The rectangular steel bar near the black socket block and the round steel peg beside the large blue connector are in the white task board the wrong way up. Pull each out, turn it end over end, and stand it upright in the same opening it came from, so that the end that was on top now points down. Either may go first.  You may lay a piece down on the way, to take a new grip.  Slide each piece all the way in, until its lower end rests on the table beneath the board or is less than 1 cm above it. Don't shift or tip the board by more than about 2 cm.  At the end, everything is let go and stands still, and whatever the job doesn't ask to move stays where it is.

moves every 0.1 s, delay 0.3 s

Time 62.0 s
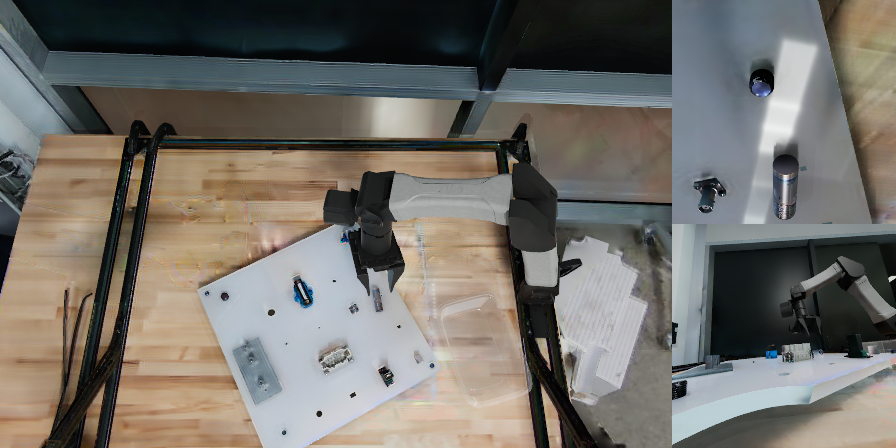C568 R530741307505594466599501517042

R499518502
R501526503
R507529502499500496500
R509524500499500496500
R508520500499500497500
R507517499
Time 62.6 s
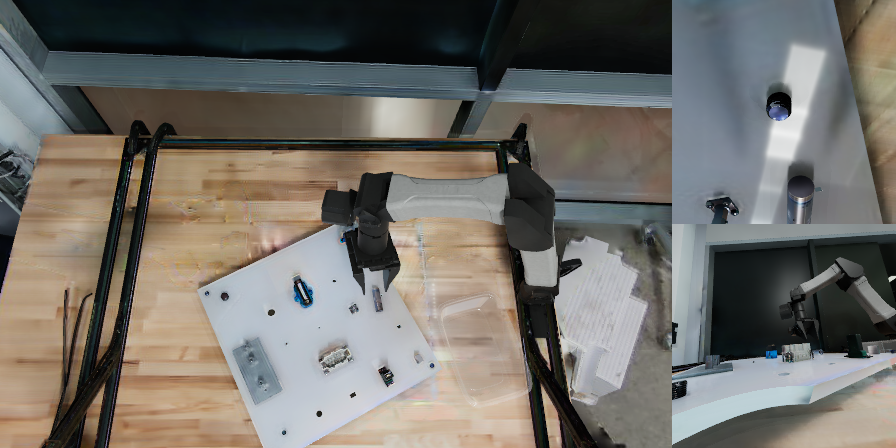C568 R528745308503594466599503516042

R508515499
R509515498499499497500
R508515498
R507514498
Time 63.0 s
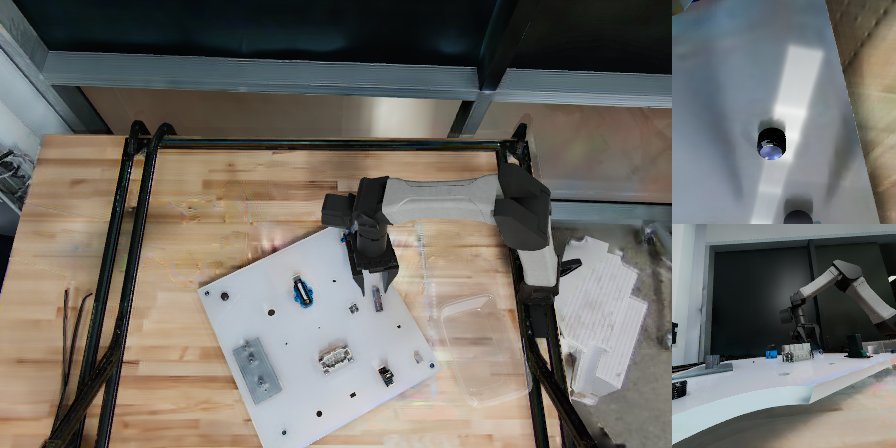C568 R528750309503594466599502515042

R508514498
R508514498
R508514498
R509511498
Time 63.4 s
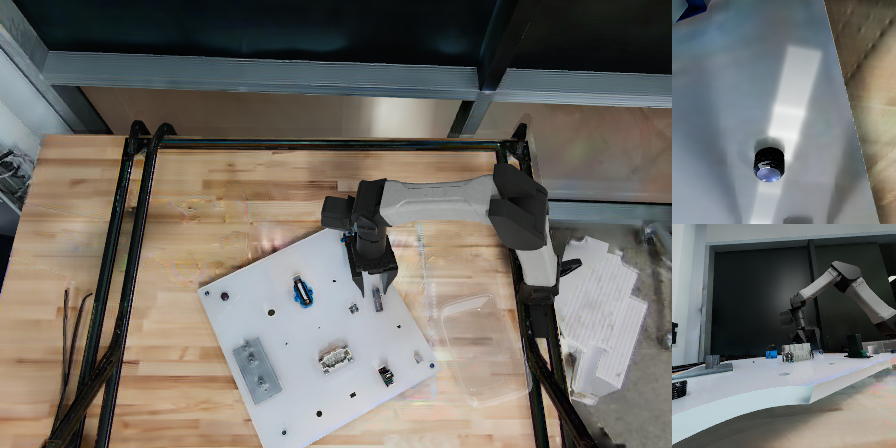C568 R528752309504594466599502515042

R509509498
R508507498
R508507498
R508507498
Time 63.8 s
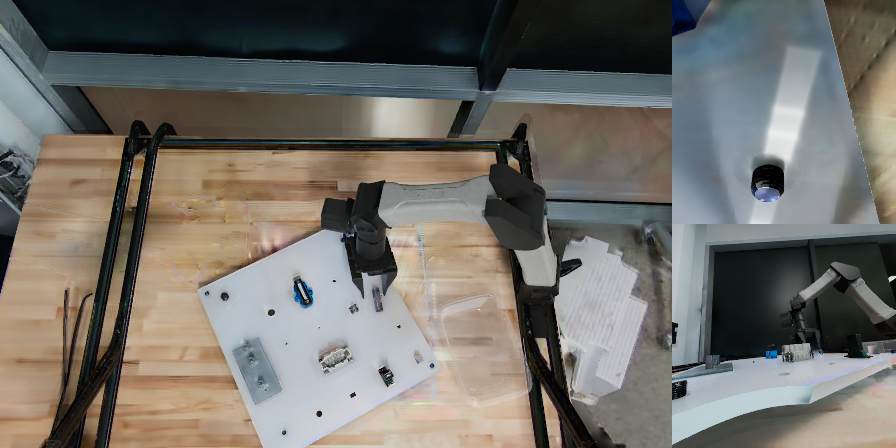C568 R528754309504594466599501515042

R508507498
R507505498
R503503499
hold
hold
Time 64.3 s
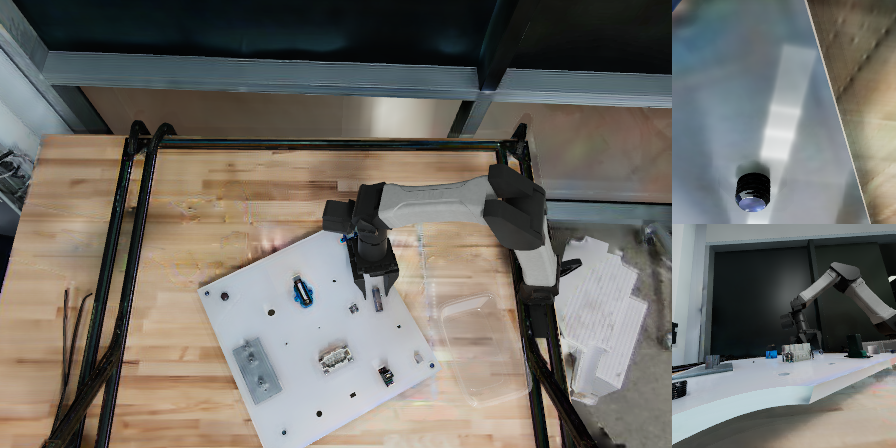C568 R530755309505594466599500515042

hold
R501500500500500500460
R500500500500500500460
R500500500500500500473
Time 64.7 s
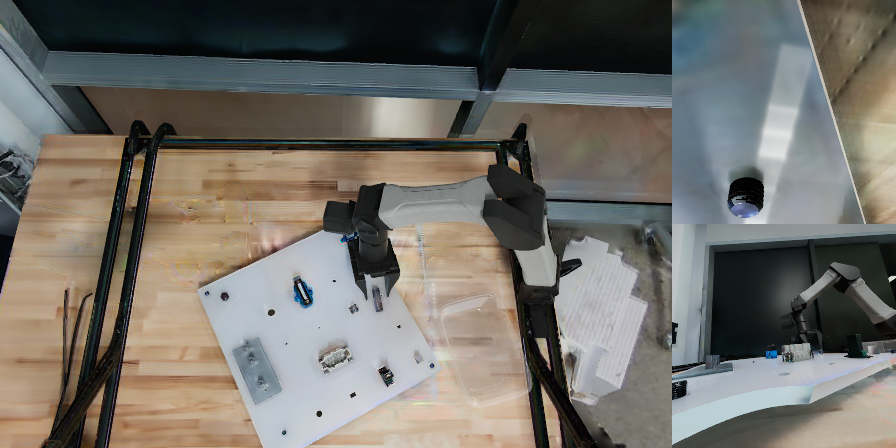C568 R530756309506594466599500516042

R500499500500500500487
R500499500500500500487
R500499500500500500487
hold
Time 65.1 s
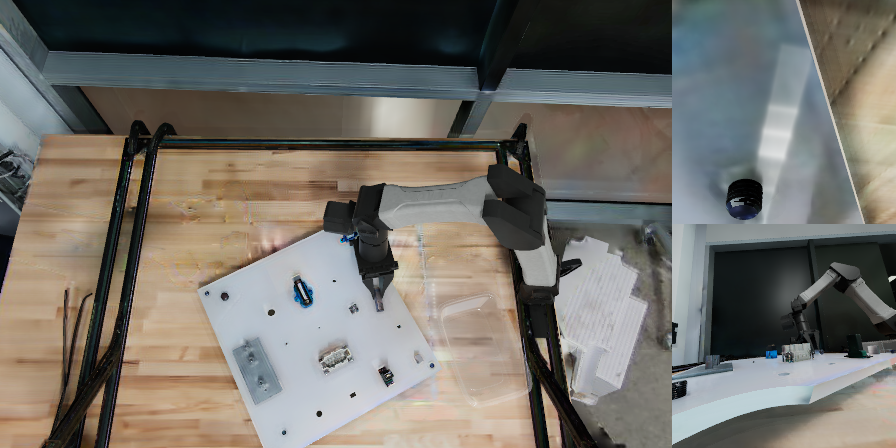C568 R531756309506594466599500516013

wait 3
R499494500502500501490
R499488500504499501490
R498478500510497503490
R496468502517495505490
R488461500521491511490
R481457498522488515490
R478462498520486516490
R479469497519485515490
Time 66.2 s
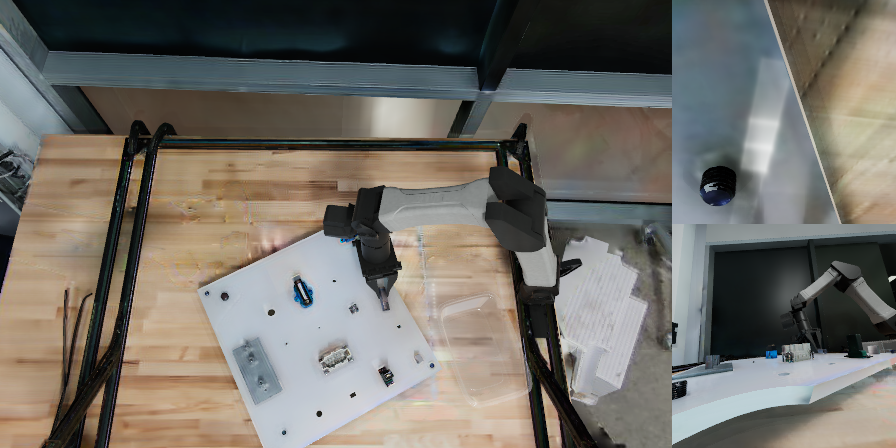C568 R533755309511596474598494520013

R480474496517483514490
R480474495517481515490
R478473494516480516490
R477473494515480517490
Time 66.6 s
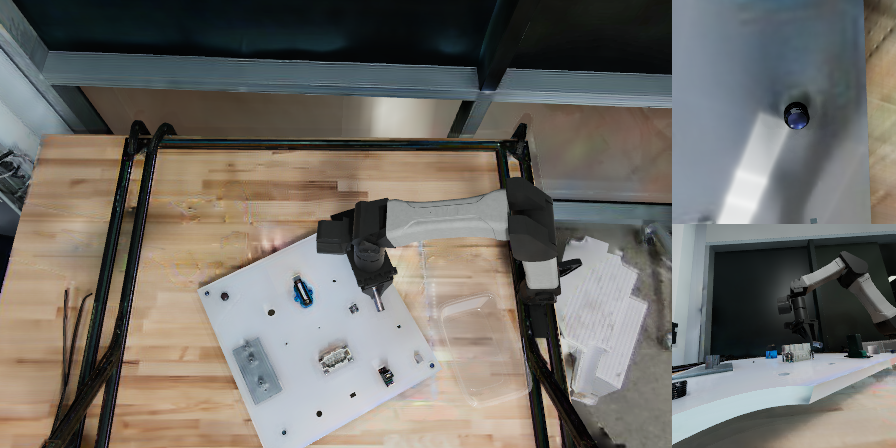C568 R529749308505600494594498535013

R475471493514480518490
R476469493513480519490
R476467492512480520490
R477466492512480521490
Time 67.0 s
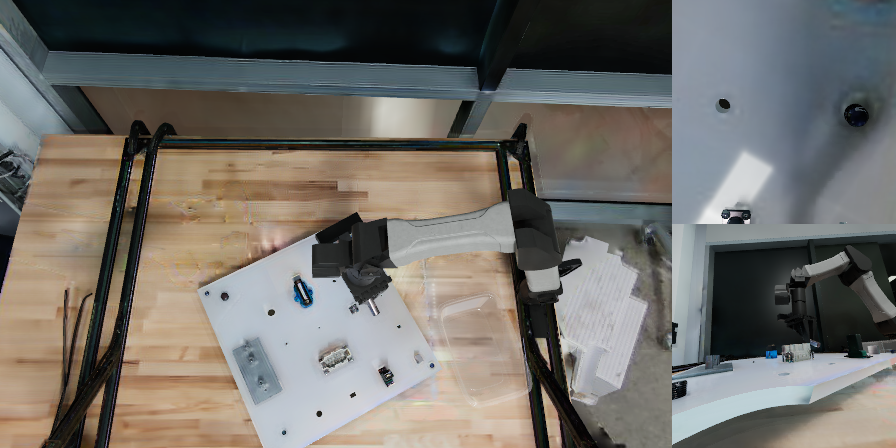C568 R525748307496600508585499553013

R480467492512480520490
R484471493512480518490
R485476494512481517490
R484478494513481517490
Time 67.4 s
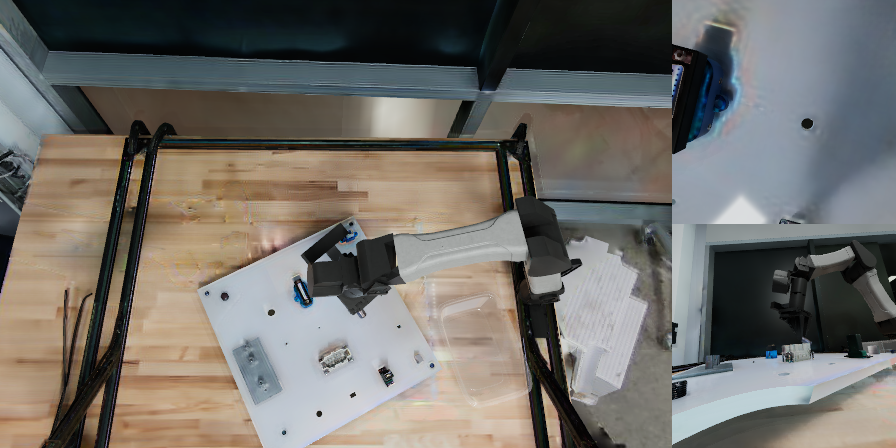C568 R516745305476596517572505569013

R482479495514482517490
R480478495515483517490
R476479497516485517490
R473481499517487518490
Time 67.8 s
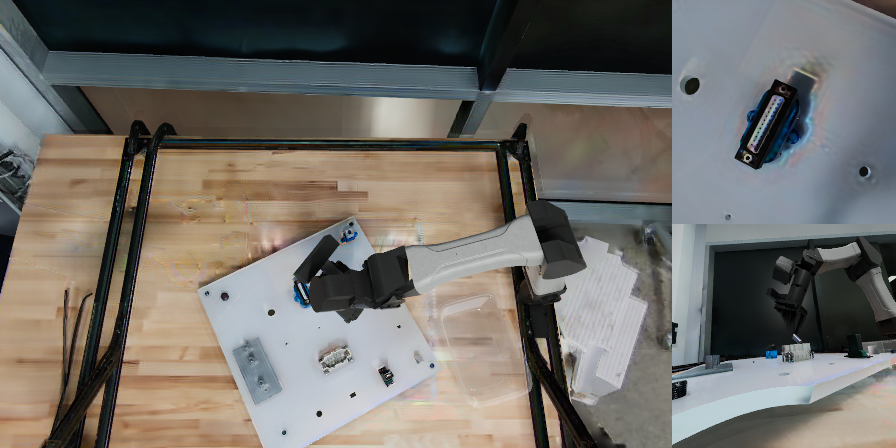C568 R507743303456587521556508583013

R469484502519489517490
R468489504521491515490
R466496506522493513490
R466507507524494510490
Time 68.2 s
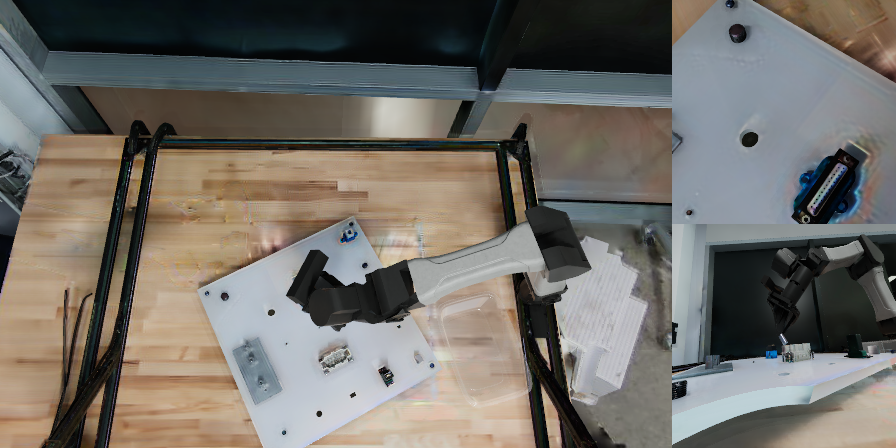C568 R495741303437573525541505591013

R482513506519496504490
R484513505518497503490
R480507503517497505490
R477504501516497506490
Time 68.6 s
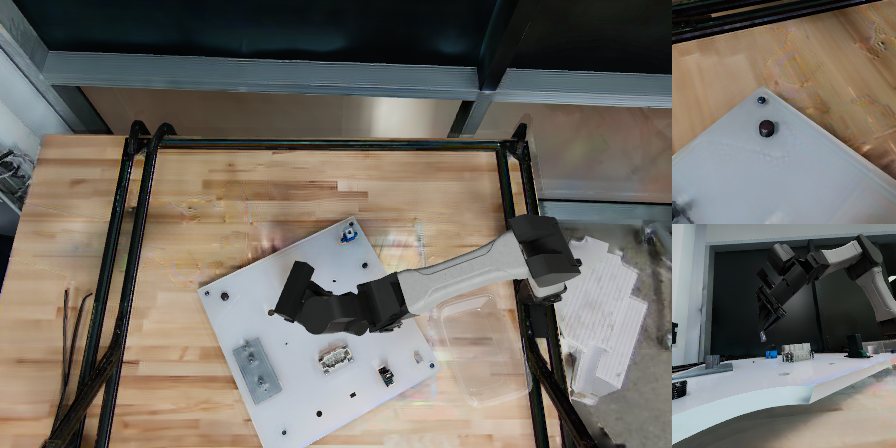C568 R481737305423555531535497594013

R485508498515499502490
R488507495513502500490
R489502492511503501490
R487493491508503503490
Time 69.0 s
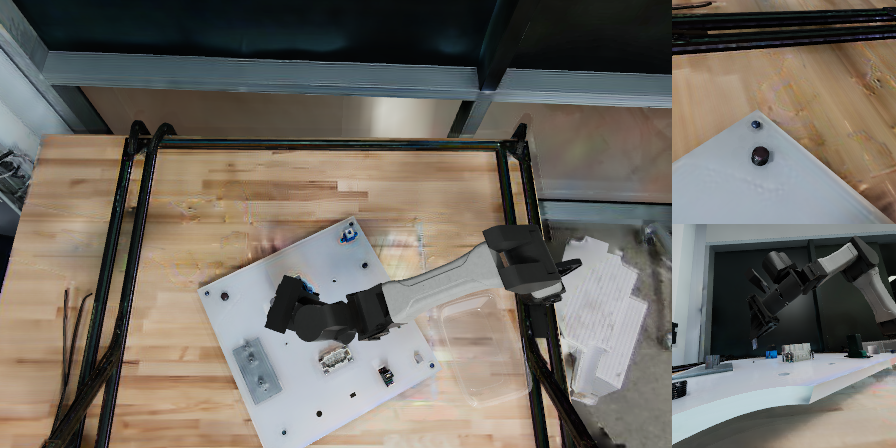C568 R474742308419545537532482593013

R488488492506503504490
R488487492505504504490
R490490492505504503490
R492494491505504502490
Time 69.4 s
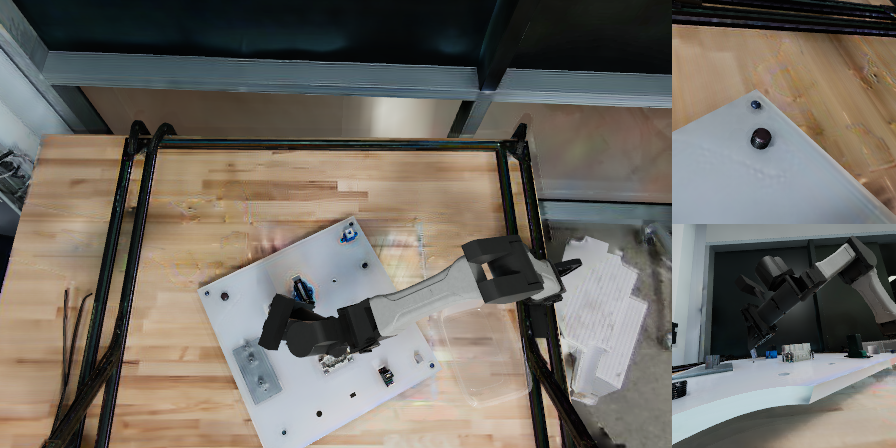C568 R473748308422544544533470590013

R492496490505504502490
R493493491503503502490
R494490493501502503490
R495490493
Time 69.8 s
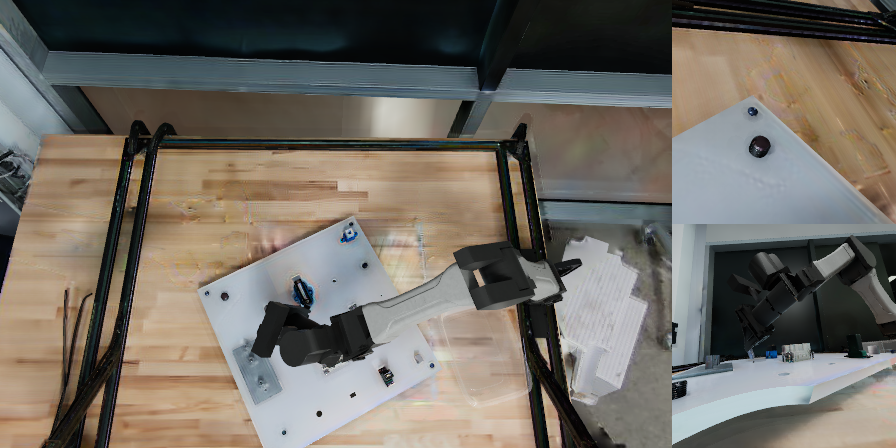C568 R471749307423542549536465586013

R495490493500500503490
R495490493500500503490
R495490493500500503490
R495491493
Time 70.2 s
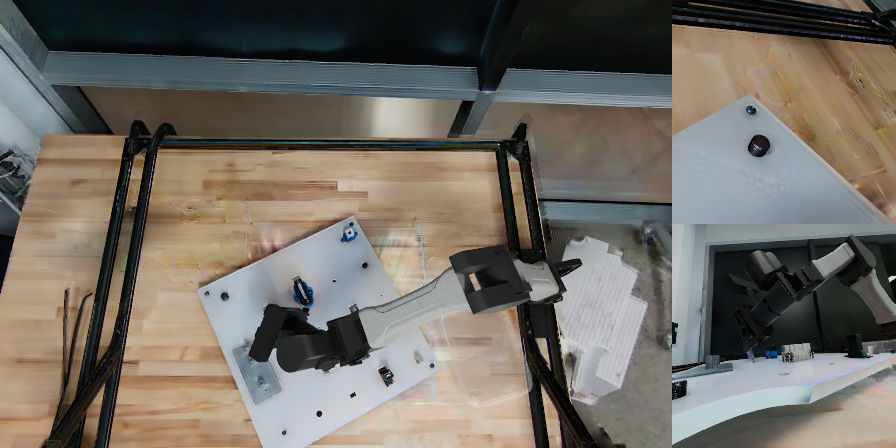C568 R471749307425541551537462585013

R497494495
R499498498
hold
hold
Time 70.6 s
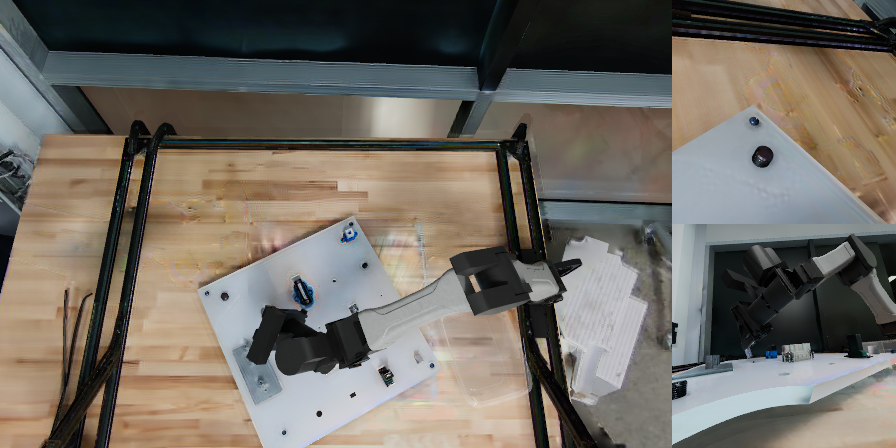C568 R469747306424539551538463585013

hold
R500504500
R500507500500500499490
R500507500
R500507500500500499490
R500507500500500499490
R500505500
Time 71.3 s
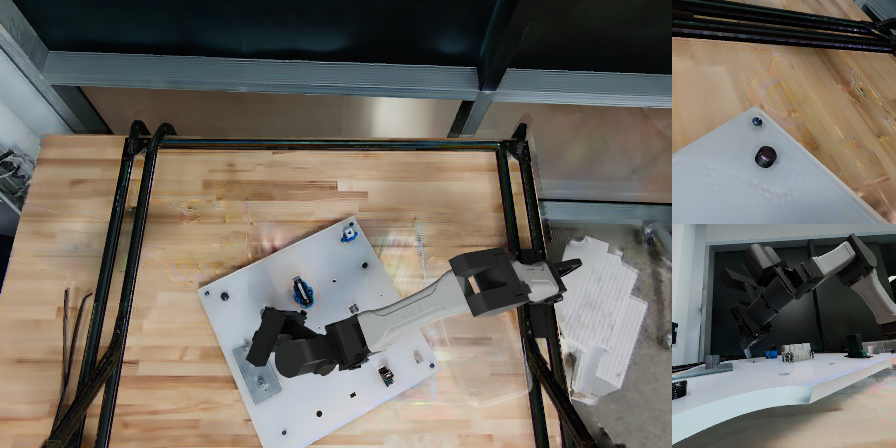C568 R469747305424539551538463585013

R500506500500500499490
R501508500
R501508500
R501508500
